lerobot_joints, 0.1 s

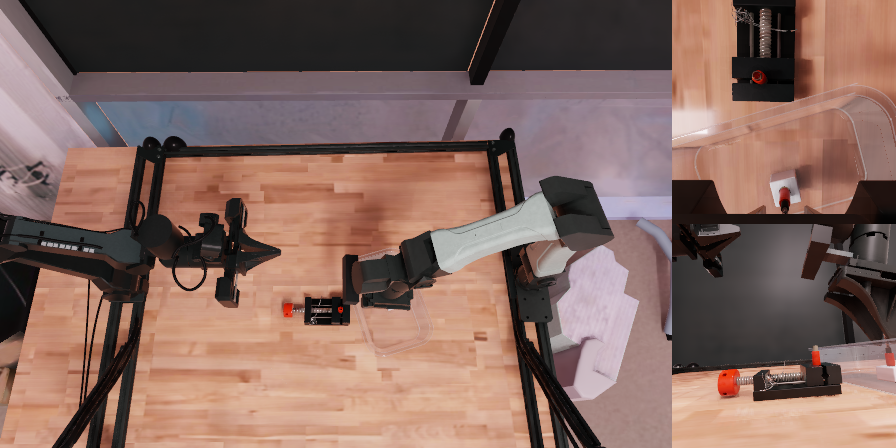R joints 9 99 65 -42 2 9, 309 50 65, 24 -1 -97, 0 -100 0, 33. Camera 443 304 1081, -1 -38 -92, -100 1 1
{"j1.pos": 9.2, "j2.pos": 99.0, "j3.pos": 64.7, "j4.pos": -42.1, "j5.pos": 2.4, "j6.pos": 9.1, "grip.pos": 44}

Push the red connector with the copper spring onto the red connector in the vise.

{"j1.pos": 9.2, "j2.pos": 100.1, "j3.pos": 62.2, "j4.pos": -38.5, "j5.pos": 2.3, "j6.pos": 9.1, "grip.pos": 41}
